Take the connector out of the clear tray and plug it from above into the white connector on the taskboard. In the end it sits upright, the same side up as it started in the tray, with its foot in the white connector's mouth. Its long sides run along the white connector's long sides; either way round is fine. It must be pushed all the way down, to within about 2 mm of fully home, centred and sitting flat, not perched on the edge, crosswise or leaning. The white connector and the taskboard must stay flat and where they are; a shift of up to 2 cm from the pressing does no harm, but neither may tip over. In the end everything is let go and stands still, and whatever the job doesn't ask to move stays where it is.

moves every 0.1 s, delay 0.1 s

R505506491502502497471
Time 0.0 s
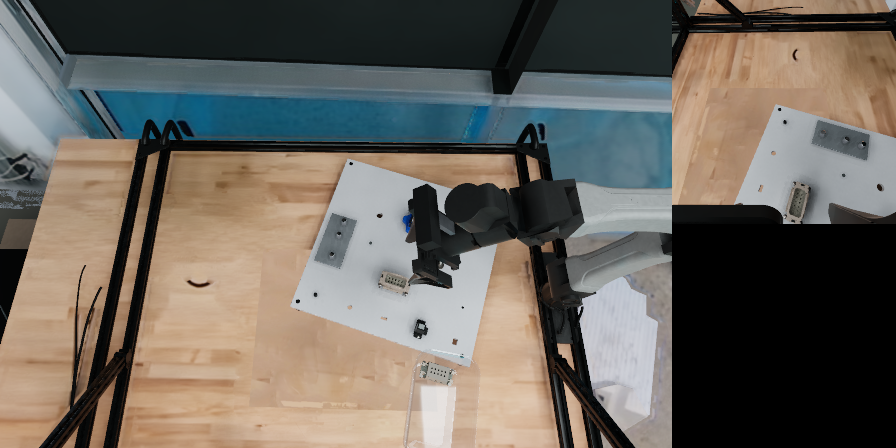C565 R533700329426567499500502600074

R509512483504505494471
R518523467507510489485
R527535461510516484507
R535546460513521479500
R538552466515525476500
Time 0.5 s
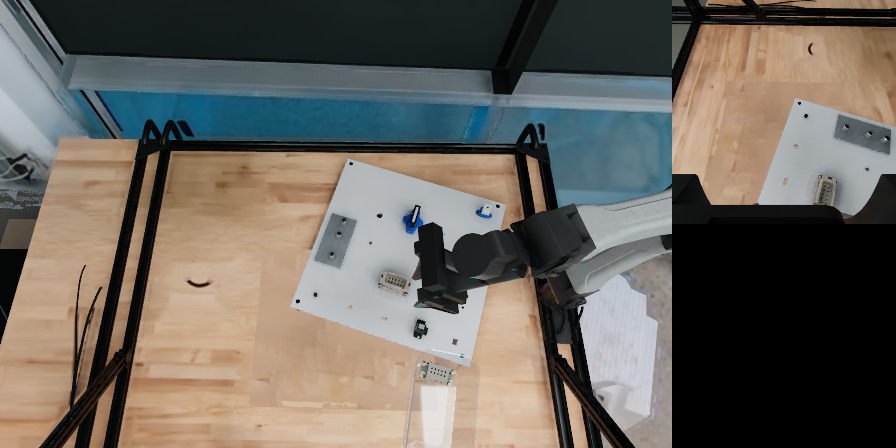C565 R536703313429570502501498600046

R539552471517526477500
R539549473517526479500
R538546475516523483500
R536544477515520486500
R531537484512516491500
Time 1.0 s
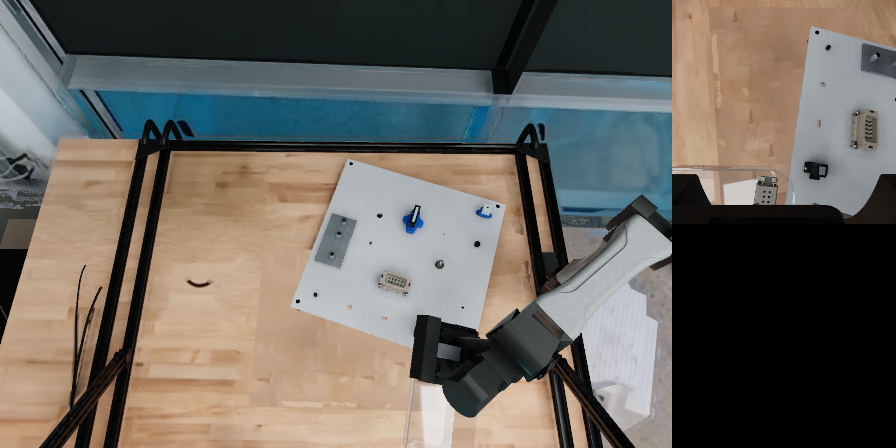C565 R547721291451584524518482597046

R526531489510512494500
R518522497508509497500
R513516502507506497500
R509511507507504497500
R507508510507503497500
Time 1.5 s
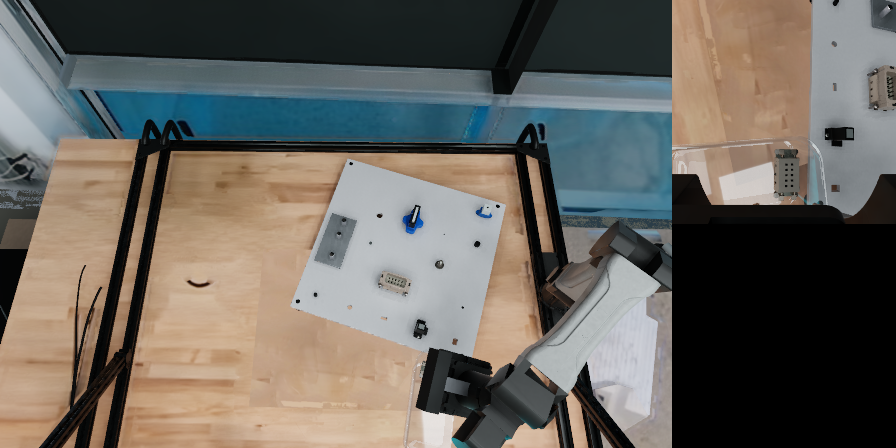C565 R553730283458585532527478594046

R507507511508501497500
R507507511508501496500
R507507511508500496500
R508507511508500496500
R506506509507500497500
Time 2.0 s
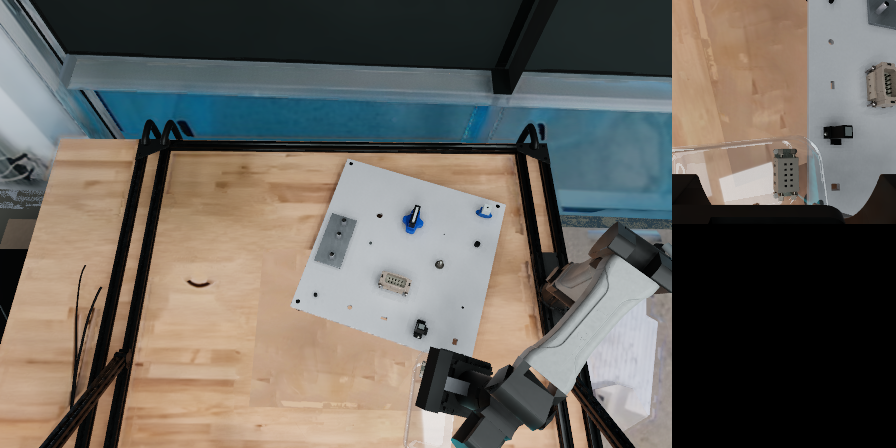C565 R554731284459584534529477593046

R505504507505500498500
R503503505503500499500
R502502503
R501502502
R501502501
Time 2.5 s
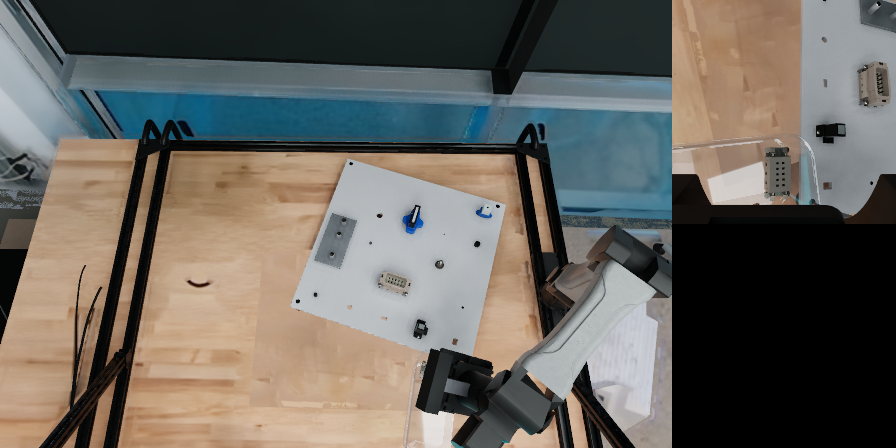C565 R554732286460583538528472592046

R501502501
R501502501
R501502501
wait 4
R499506501
R497512503
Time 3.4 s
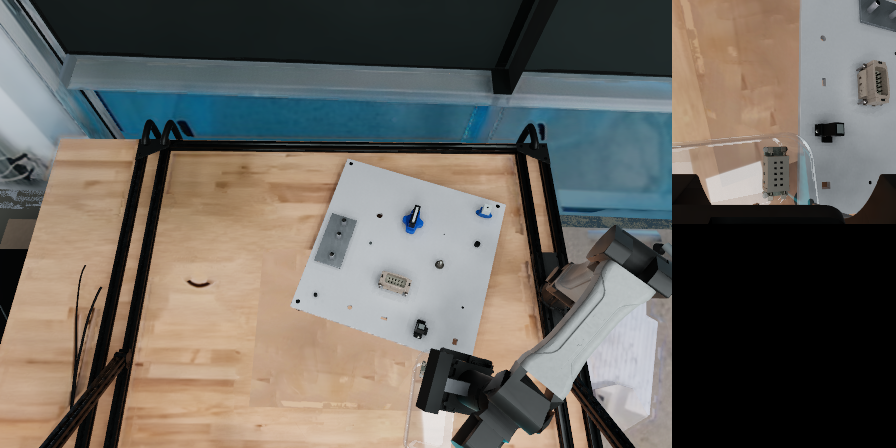C565 R555732286460583538528471592046

R495518504
R490521501
R485521498496499502500
R482521498495499503500
R483518497495499503500
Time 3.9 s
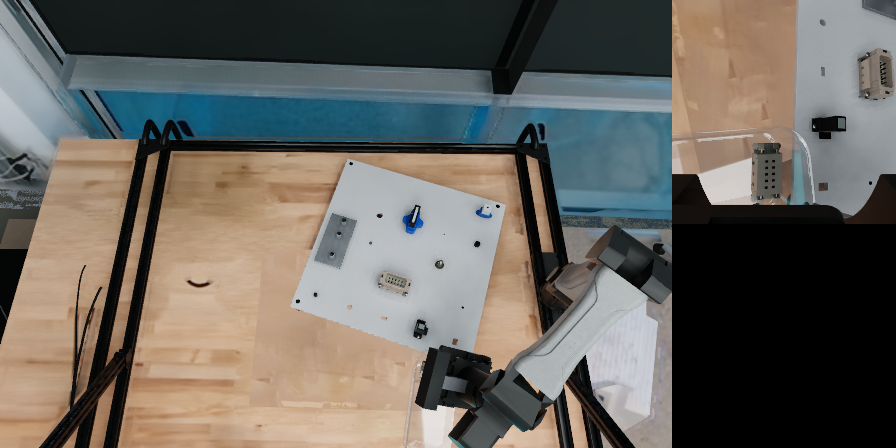C565 R556739289463583541527467591046

R485516496495499503500
R487514496495499503500
R488514496495500503500
R488515495494500503500
R489516495494501503500
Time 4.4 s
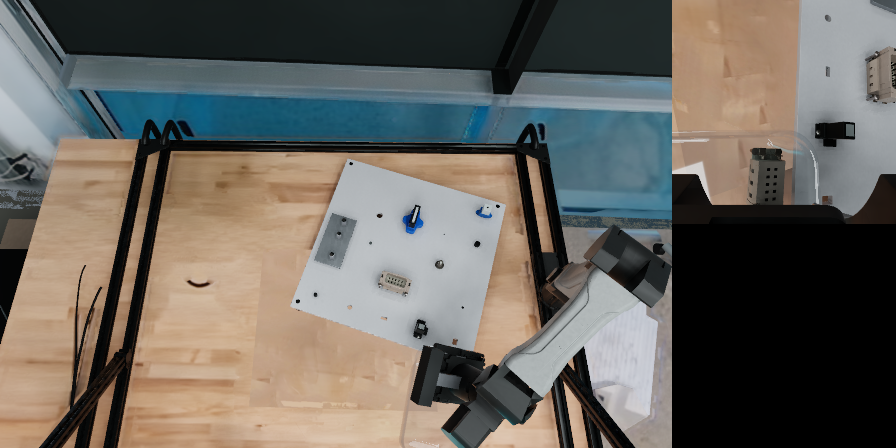C565 R556743291462583541525466591045

R489519495494501503500
R489522495495501503500
R491524496496501502500
R494524499497502500500
R494525498497502500500
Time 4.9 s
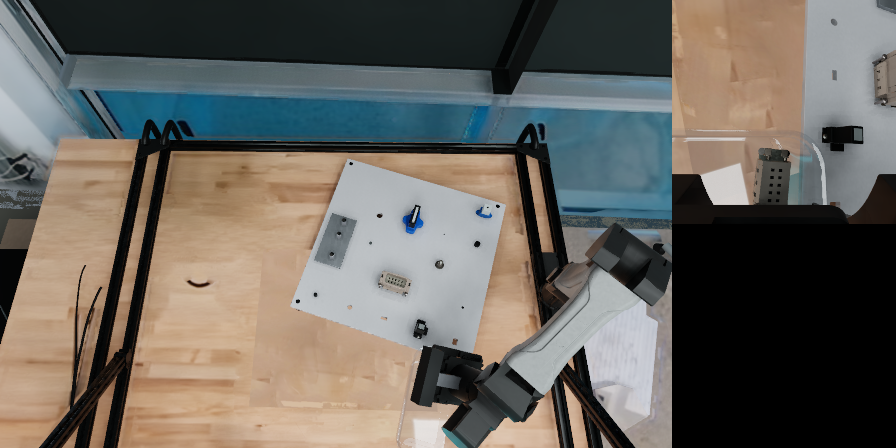C565 R554744291459583539525470592044

R494527498497502500500
R494530497497502499500
R494530497497502499500
R494529497497502499500
R494529497497502499500
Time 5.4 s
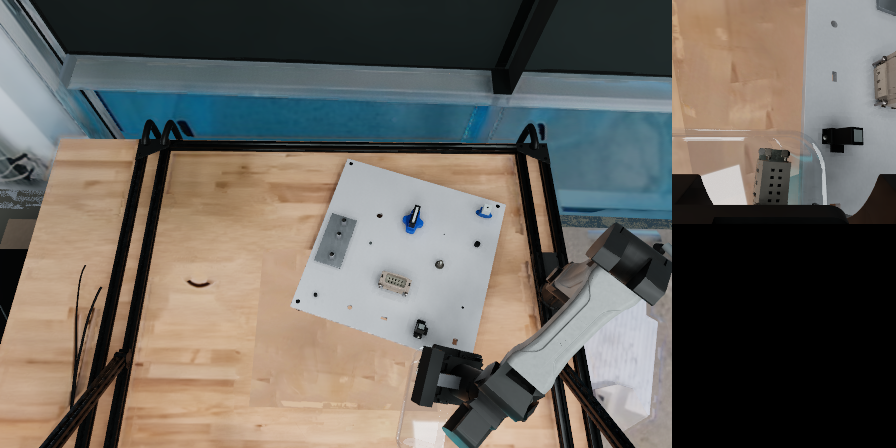C565 R554744291458582539525469592044

R494529497497502499500
R495529497497502499500
R495529496497503499500
R495529496496503498500
R495529496496503498500
R496530496496503498500
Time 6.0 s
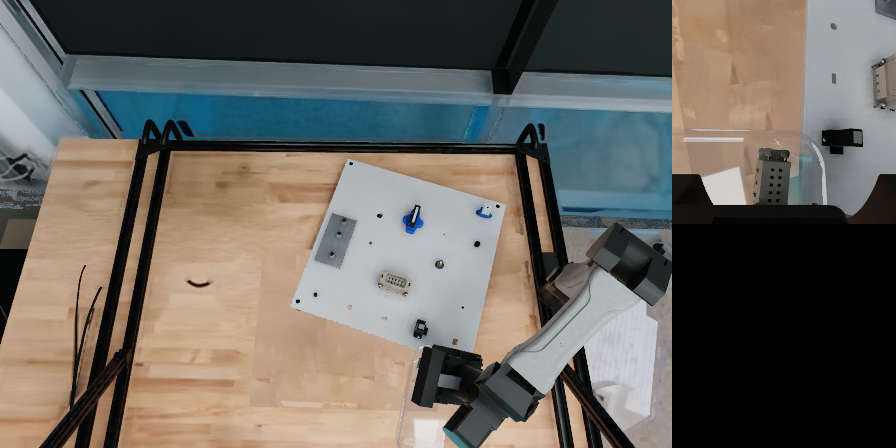C565 R554744291458582539525469592044

R496530497496503498500
R496529497496503498500
R496529496496503498500
R495529496496503498500
R496529496496503498500
R500500500500500500500
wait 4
R498500498498503499500
R496498495497506498500
R492499494497508498500
R489499491495510498500
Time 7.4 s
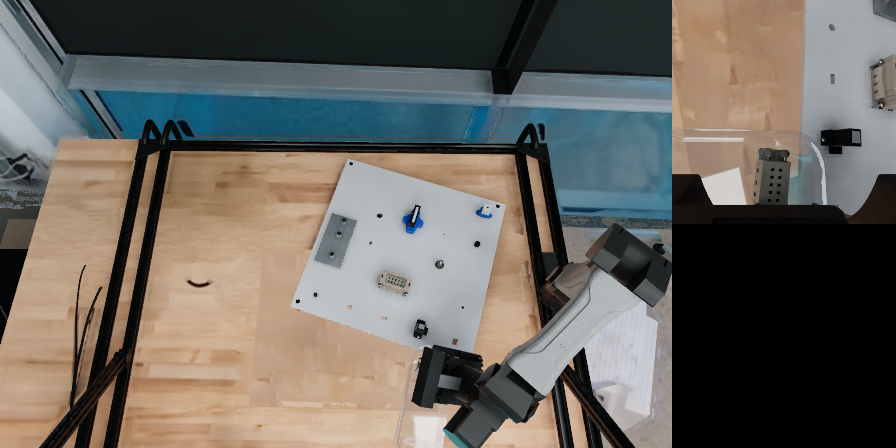C565 R554744291458581540525468591045

R488502492494509498500
R488504491493508499500
R490504490493506500500
R491506490493505500500
R491507490493504500500
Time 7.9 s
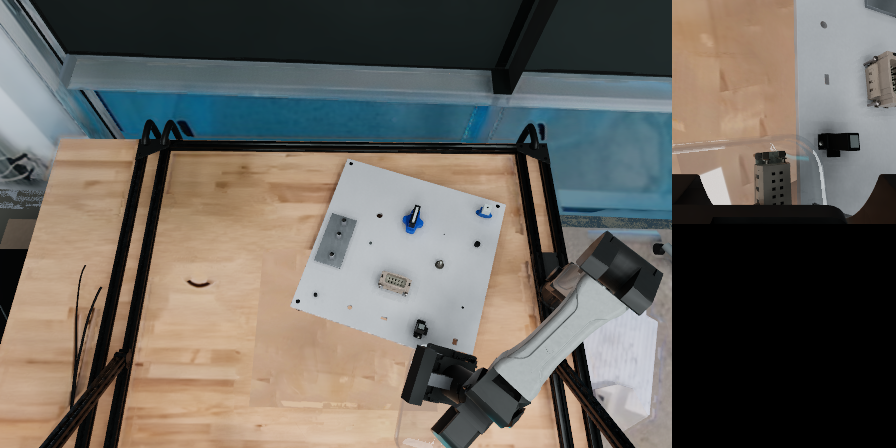C565 R552745292463581544531466589045

R491509490493504500500
R491510489492503501500
R492508488492503501500
R492507488492503501500
R492507488492503501500
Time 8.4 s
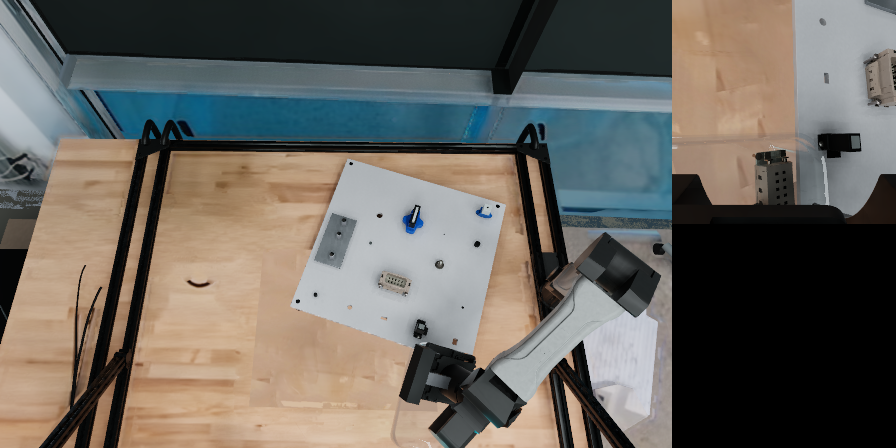C565 R552746292464581545532465588045

R492507488492503501500
R492507488492503501500
R492507489493502501500
R494502493496501501500
R497497497
R499496499
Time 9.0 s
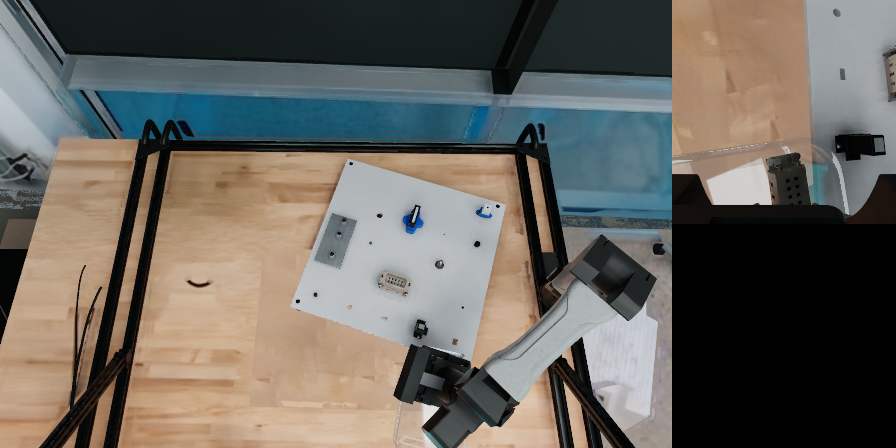C565 R550749289465584541534471589045

R499496499
R499496499
R499496499
R499496499
R499496499
R499496500
R500497501
R501498501
R501498501
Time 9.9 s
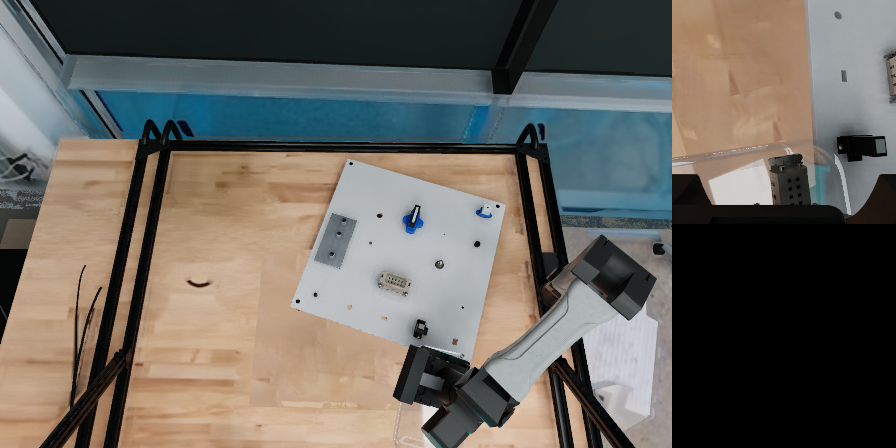C565 R549748289464584540534472590045

R501498501
R501498501
R501498502
R501498502
R501499502
R501499501
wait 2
R499498504500496501500
R499497506500493501500
R499499508501490501500
R498503509501488501500
R496509507501491501495
R495512506501494501495
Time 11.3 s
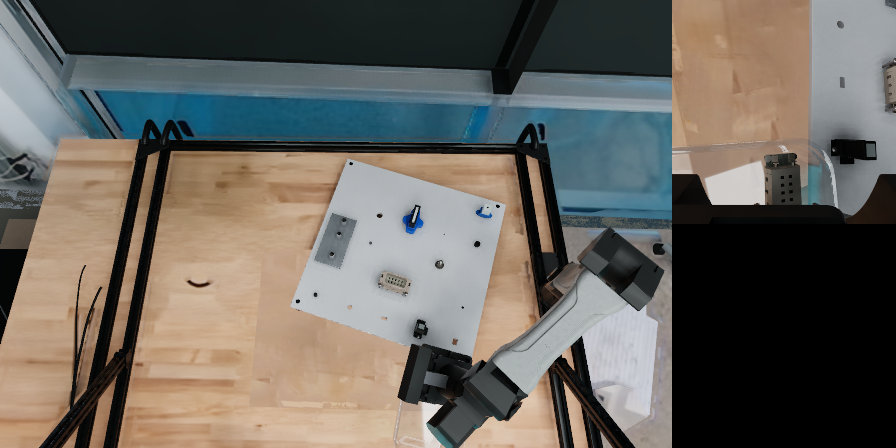C565 R550746290461584537527471592044

R494513504500497502500
R494514504
R495512504
R495510503
R496509504
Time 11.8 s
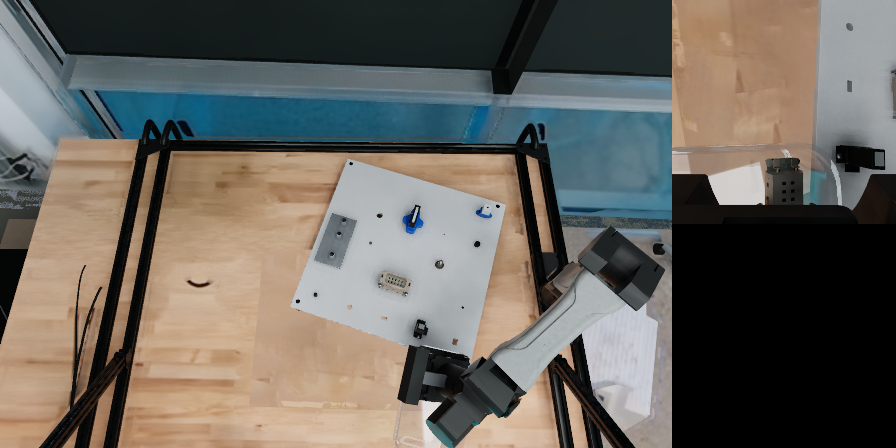C565 R549748291460584536524472593040

R497509504
R498509504
R498509505
R498507504
R499505504
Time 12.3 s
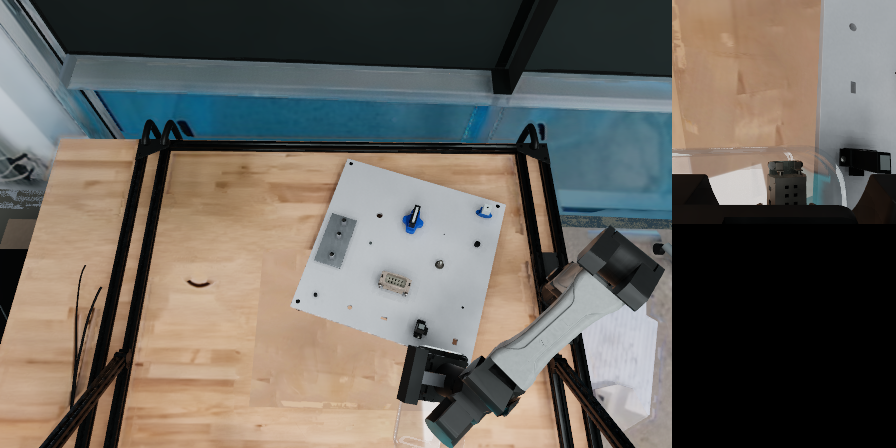C565 R549749291459584535524473593040

R500503503
R501502503
R502502503
R502502503
R502502503
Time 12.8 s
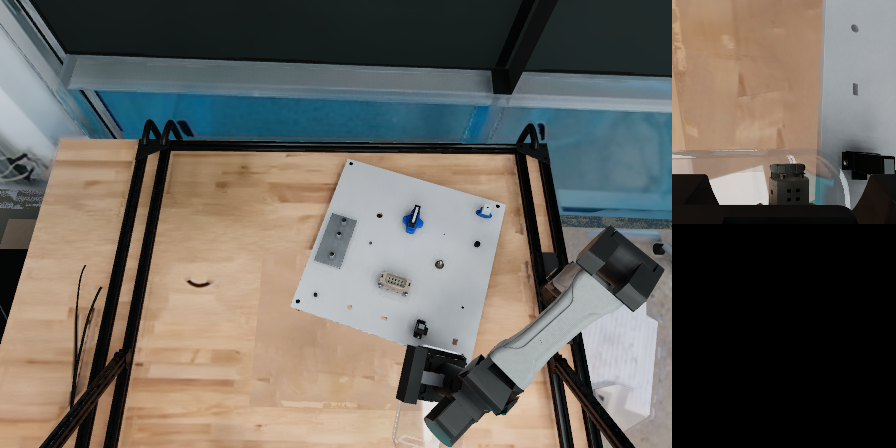C565 R548750291458584535524473593040

R502501503
R502501502
R502501502
R502501502
R502501502
R502501502
R502501502
R501501502
R502501502
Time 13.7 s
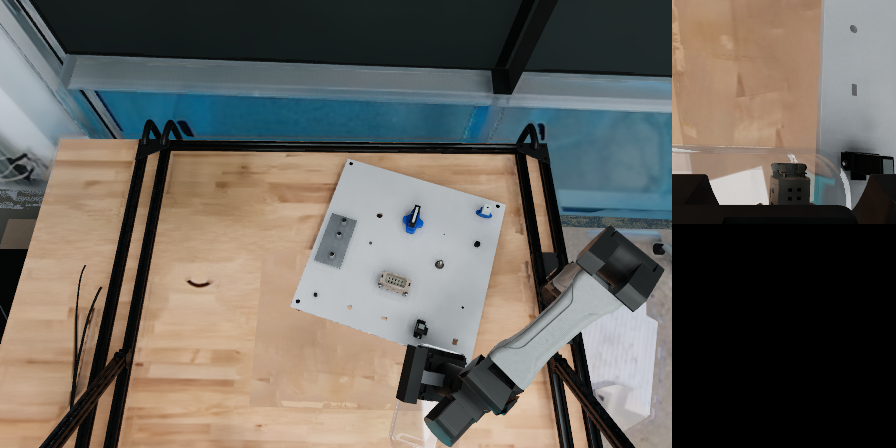C565 R548750291458583535524473593040

R502501502
R502501501
R502501501
hold
hold
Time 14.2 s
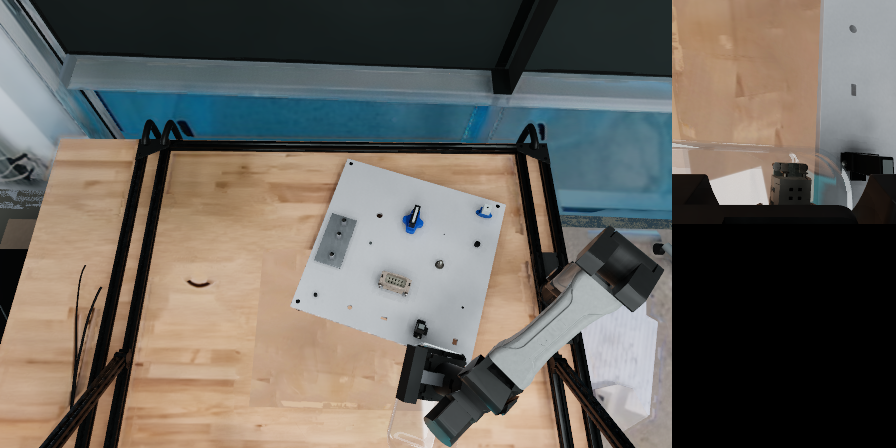C565 R548750291458583535524472593040

hold
R501501500500500499460
R500500500500500499460
R500500499499500500468
R500500498499500500468
R500500498499500500468
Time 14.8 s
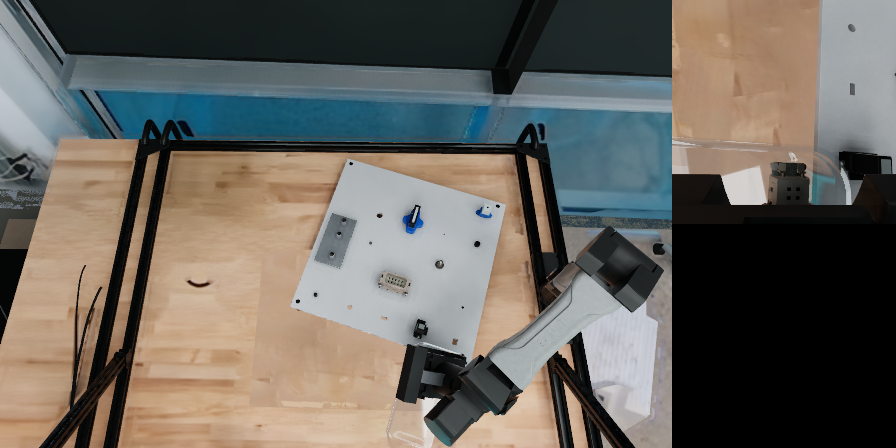C565 R548750292458583536524472593032

R499498495
R498495491499499500490
R496492482497497501490
R495489473495496502490
R495488464492494504490
R494487455489492505490
R495487450486491505490
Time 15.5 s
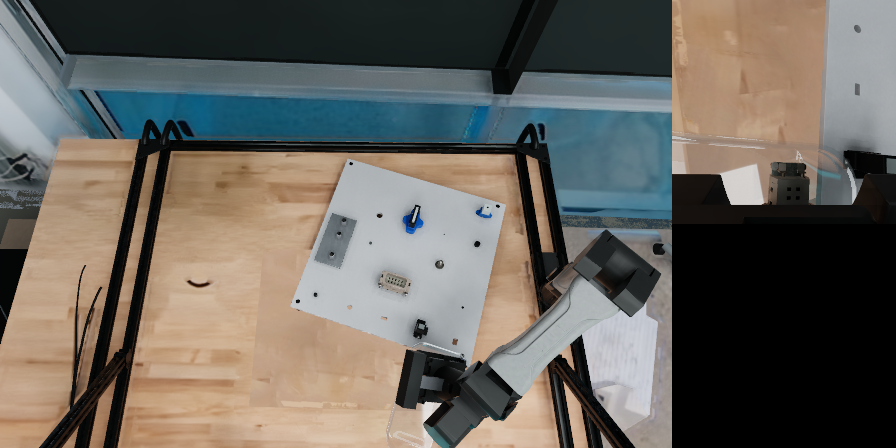C565 R549750289458583536521470593032

R494488448484492505490
R496489451485493505490
R497489453485495506490
R500489458486496506490
R501489462487497506490
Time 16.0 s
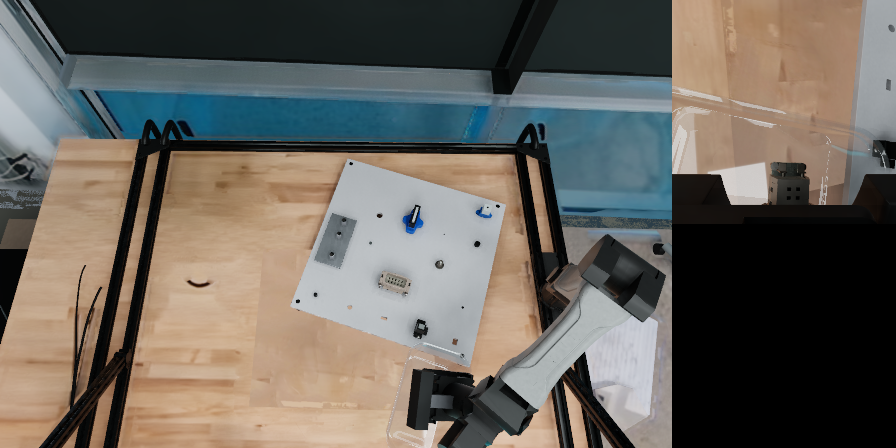C565 R552749281456585529513474596032

R503489465487498506490
R505489466488498506490
R507489468488498505490
R508489471489498505490
R505489475489499505490
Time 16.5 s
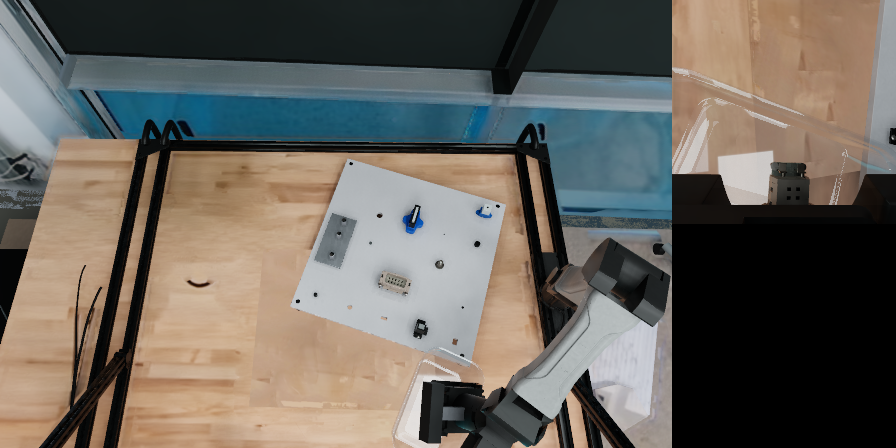C565 R555749276454585526510476597032

R502489479490499504490
R500489481490500504490
R500489481490500504490
R500489481490500504490
R500489481490500504490
R499489483491499504490
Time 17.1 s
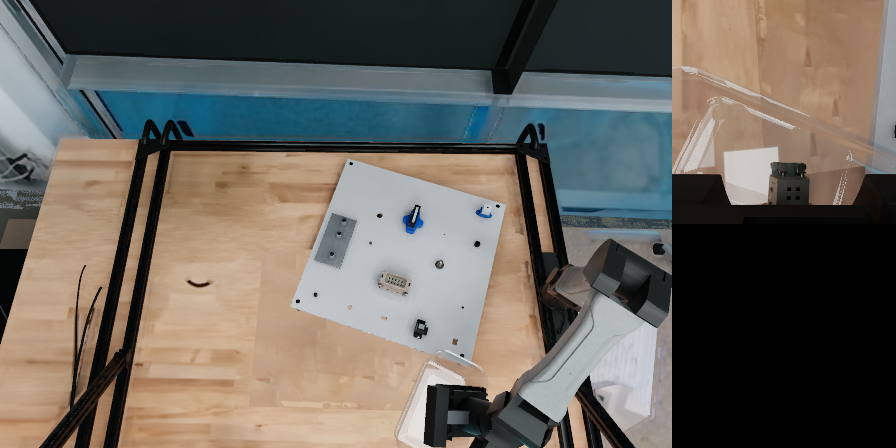C565 R556749275453585524510478597032

R497491486492500503490
R497494491494500502490
R497498495
R498500498
hold
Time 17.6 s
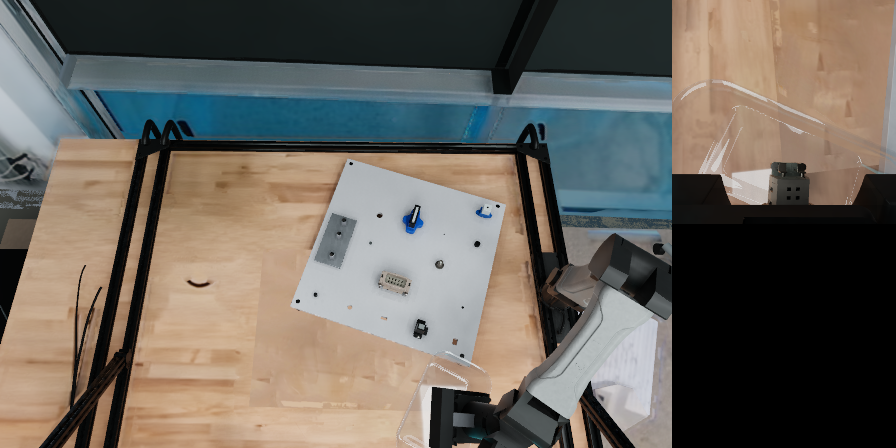C565 R556747270451585517510486598032

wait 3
R497500497500501500490
R493500493499502501490
R487500485497503502490
R481499477495504502490
R480500470494503502490
R481503468494503502490
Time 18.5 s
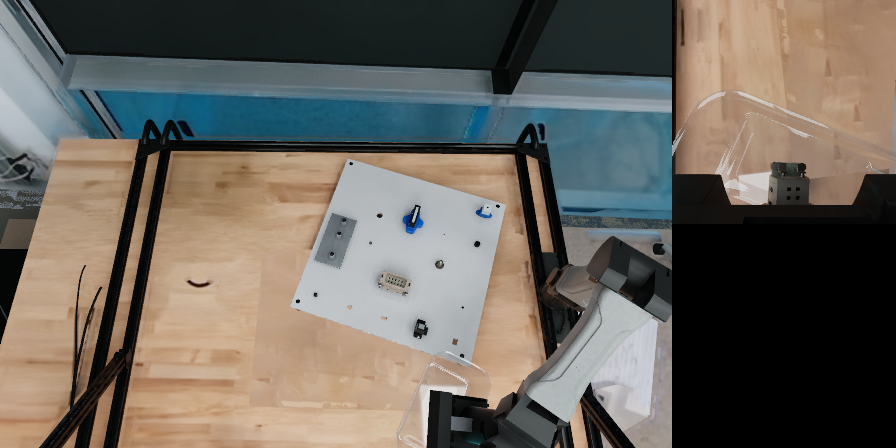C565 R553746267449585515512490599032

R494505477496502501490
R504505484
R509505491
R510505494
R507505502
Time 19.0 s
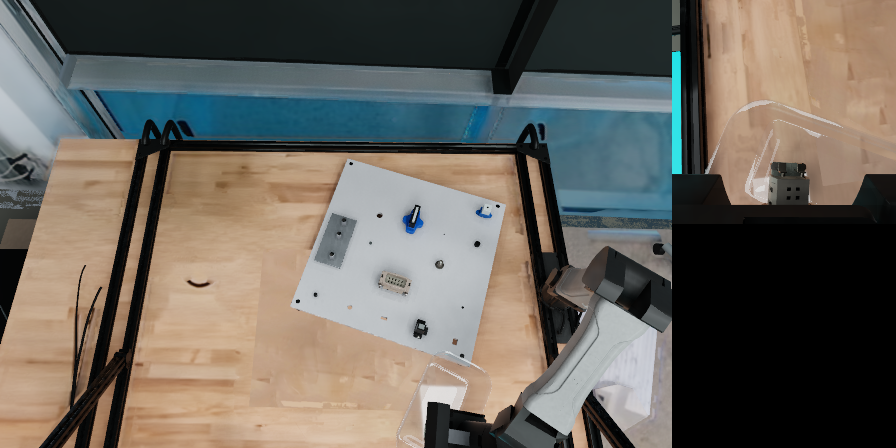C565 R552745260448585511514495599032

R504505510504501498490
R504505521506501498490
R503502529508501498490
R505501537510501498490
R503499542511500498490
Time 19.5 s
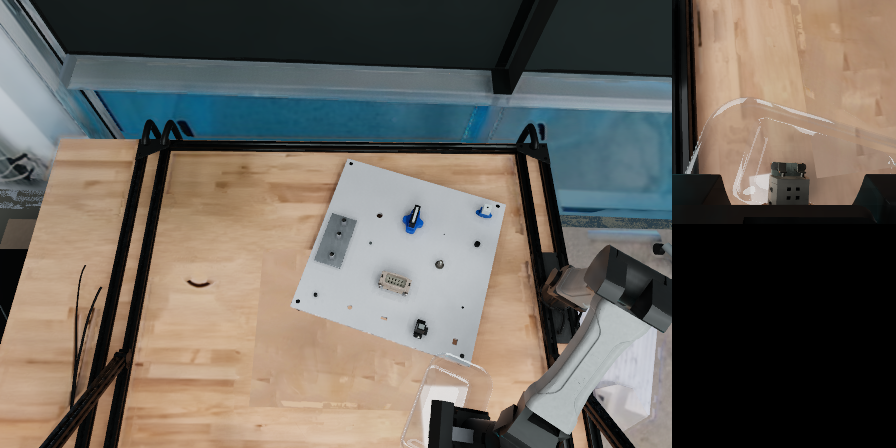C565 R554747263450585513514493599032

R505497546512500498490
R506498548514500498490
R504498548514499498490
R500498547515499499490
R493497541514499499490
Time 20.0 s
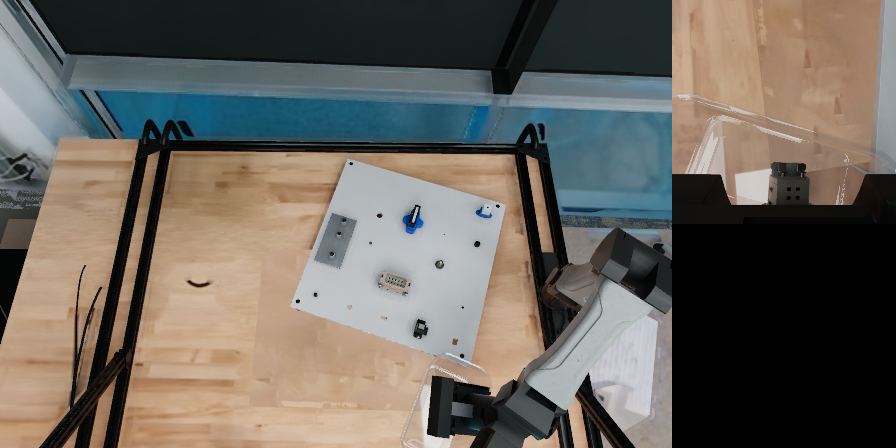C565 R556747275452585519515486598032

R487497533513499499490
R487497524511499500490
R489497519509499500490
R492498514508499500490
R494498511507499500490
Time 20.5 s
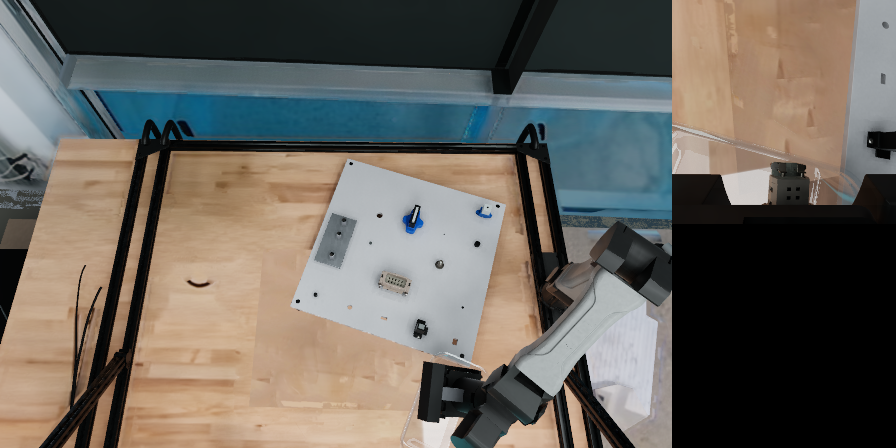C565 R553747282453585524515480597032

R494498510507499500490
R494498509507500500490
R494498509506500501490
R494498509506500501490
R495498508506500500490
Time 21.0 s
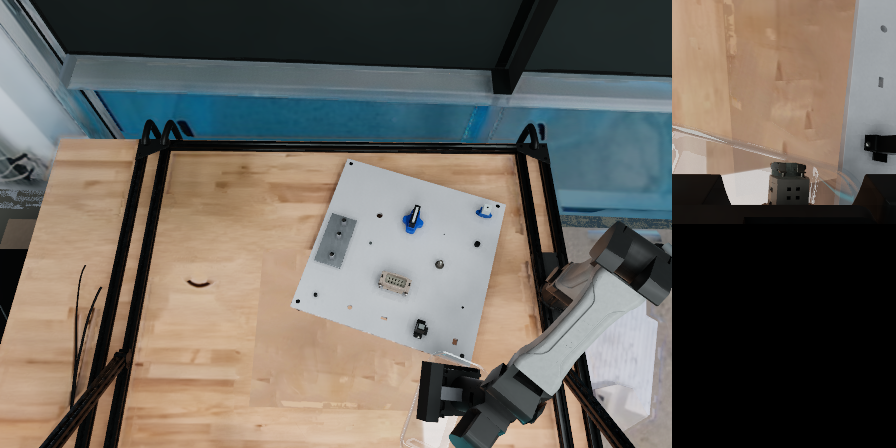C565 R553747283452584525514479597032

R497499506505500500490
R500500504503500499490
R502501504
R502501502
R501502501
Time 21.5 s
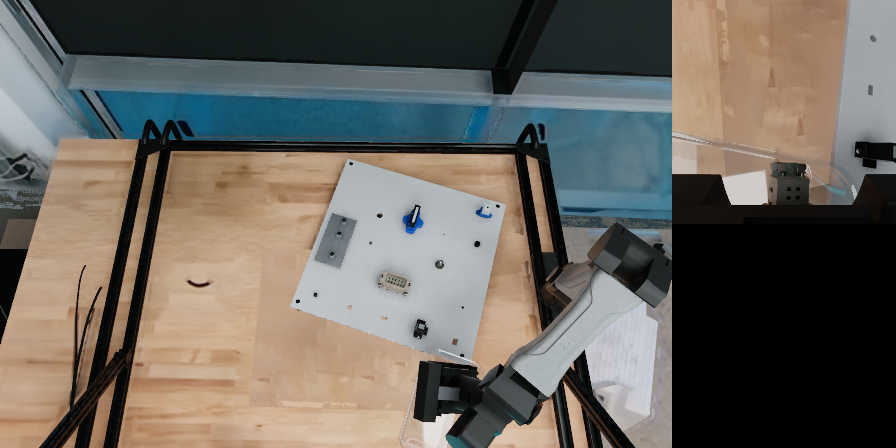C565 R552746285452583529514475596032

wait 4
R501494498
R502488497500500501490
R503471494500500502490
R504456491500500504490
R504440492500501505490
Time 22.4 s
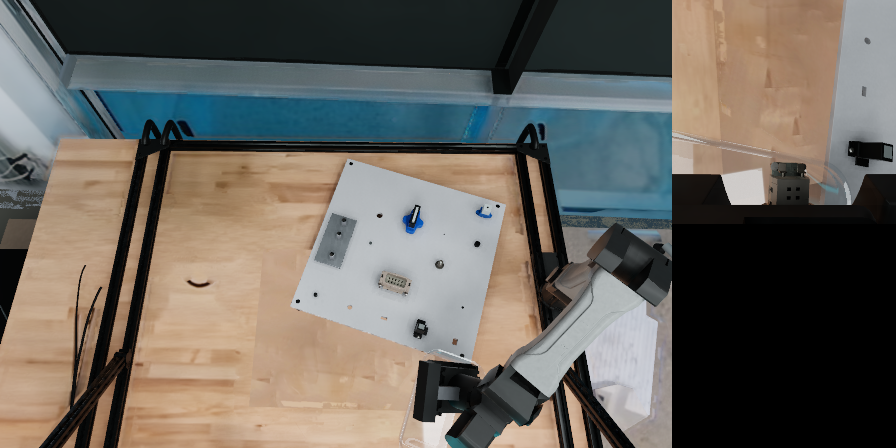C565 R551743285453583530514473595032

R507431494500501506490
R505437518501503502490
R502448541503505499490
R499469562505506494490
R494484571506506491490
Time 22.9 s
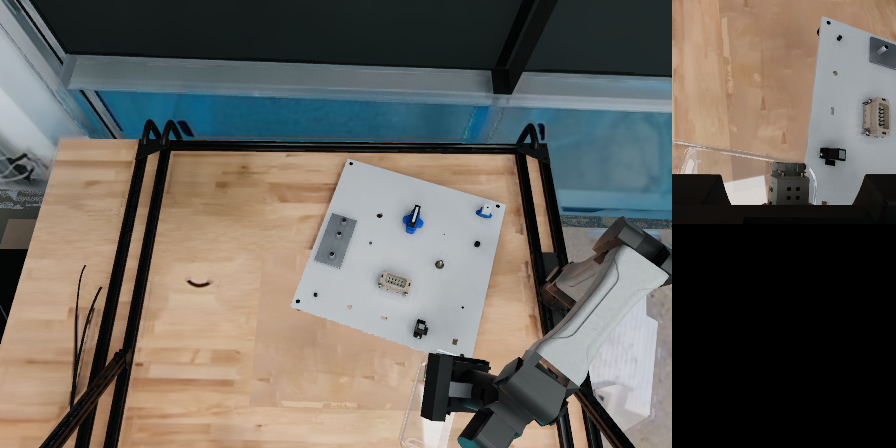C565 R549723287451581532518474595032

R493493569504504490490
R495499564503501488490
R497505560501499488490
R494507556500499489490
R493512551498498492490
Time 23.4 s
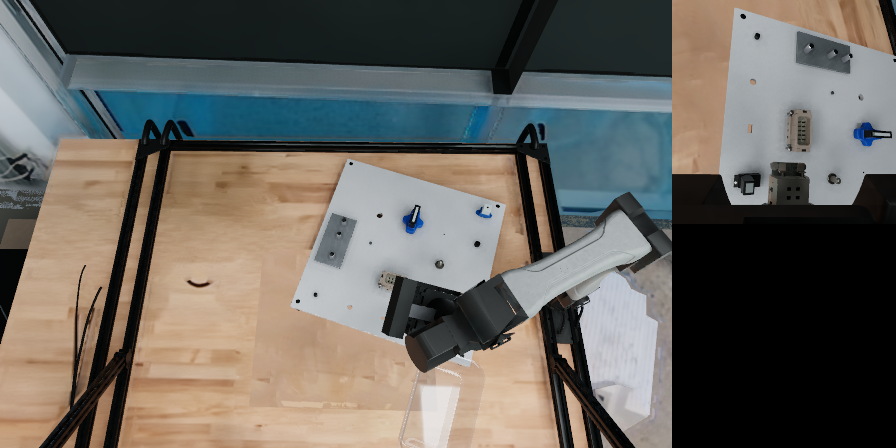C565 R544721318467583545526462589032

R488514544497497496490
R487518532496495498490
R486518523496494501490
R487515510495494503490
R488513503495495504490
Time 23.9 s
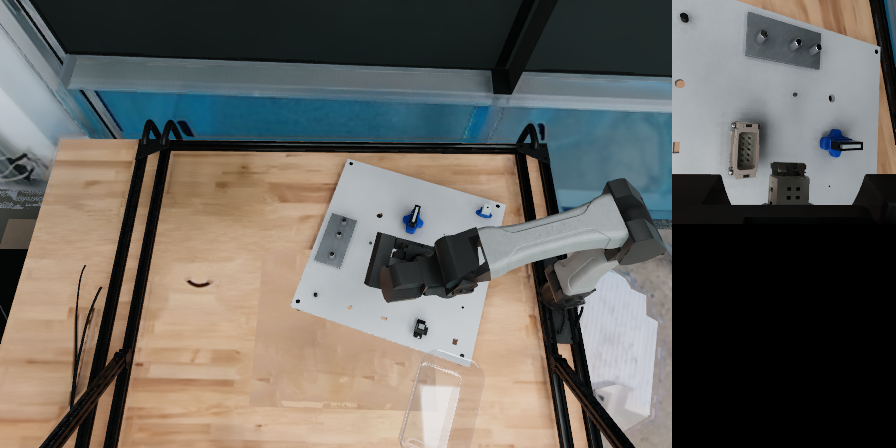C565 R542726337477585547524458588032

R490508497495495504490
R492506494496496504490
R494505493496497504490
R496505493496498503490
R497505493496498503490
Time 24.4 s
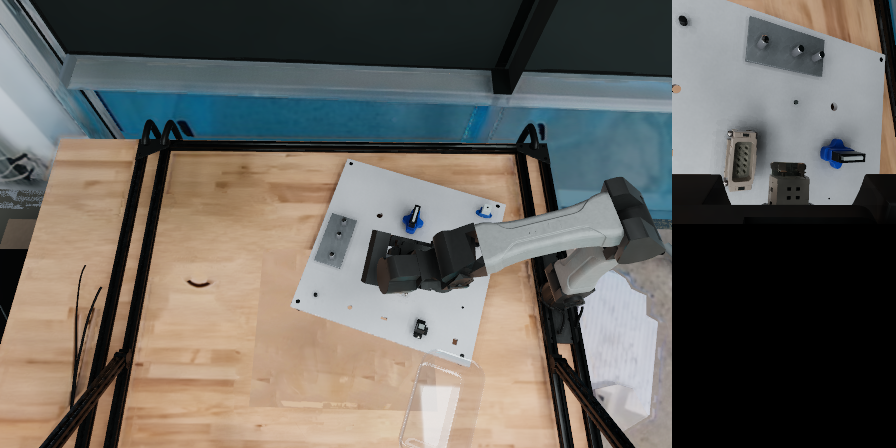C565 R541727339475585546522459589032

R497505493496499503490
R497503494496499503490
R497499496497499503490
R497497497498500503490
R499497499
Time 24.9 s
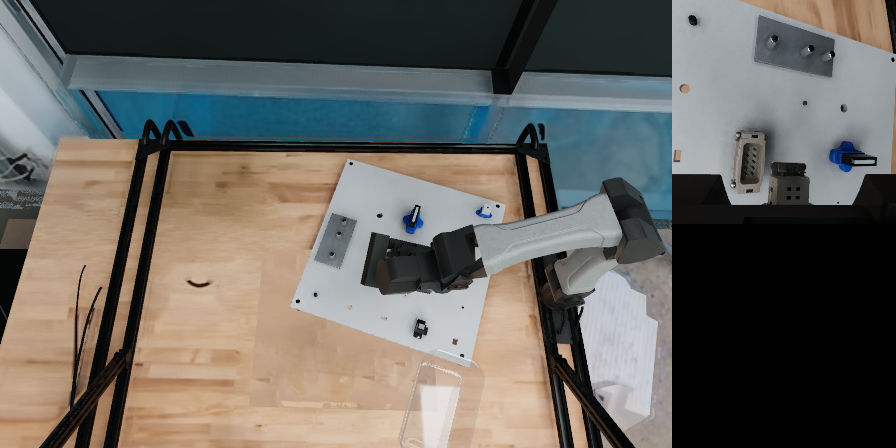C565 R540729337473587542521462590032

R500497500
R501498500
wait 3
R497501497
R493502493500500500490
R488505489500499501490
R484509487
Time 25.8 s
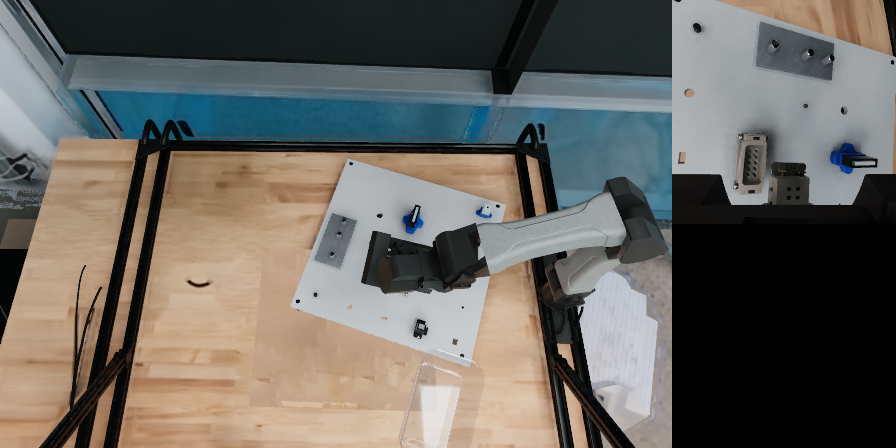C565 R539728337472586542522463590032

R484513488
R484515492
R485513495
R487513495
R490513496
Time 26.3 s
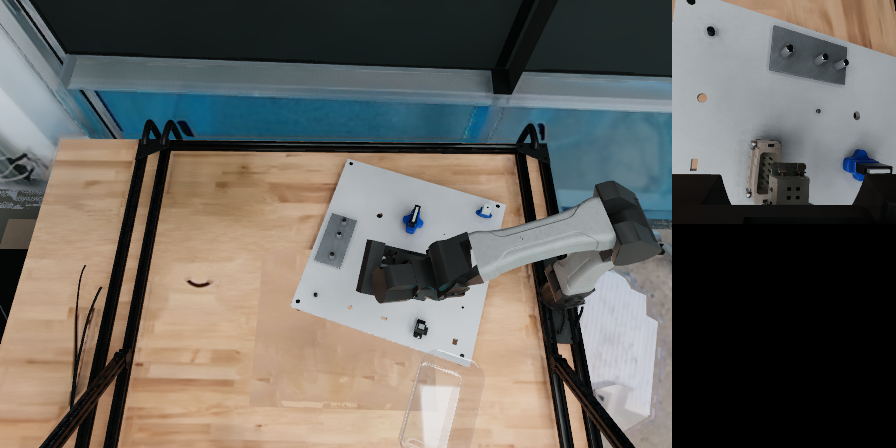C565 R537732334470586541521464591032

R492513496
R495512496
R496511497
R497510497
R498510498
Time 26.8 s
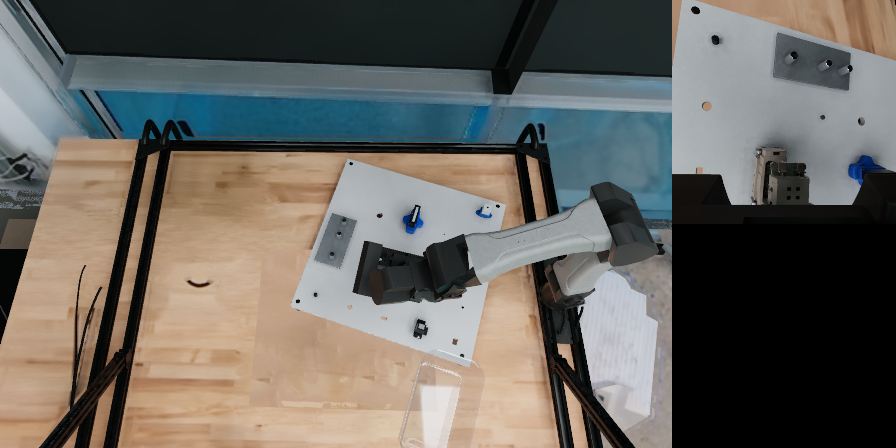C565 R535732334469586541522465591032

R498510498
R498510498
R498508498
R499504500
hold
hold
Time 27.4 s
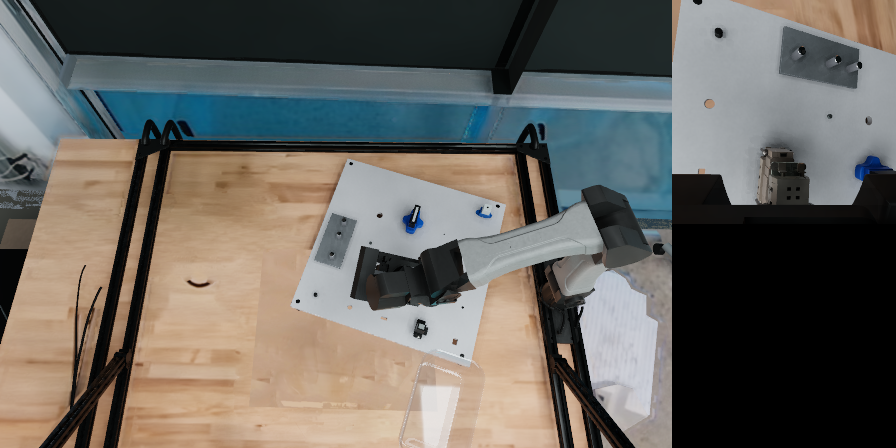C565 R535735333471586541521464591032

hold
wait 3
R500501500502499500490
R500503498502498499490
R498503495502498499490
R497503493
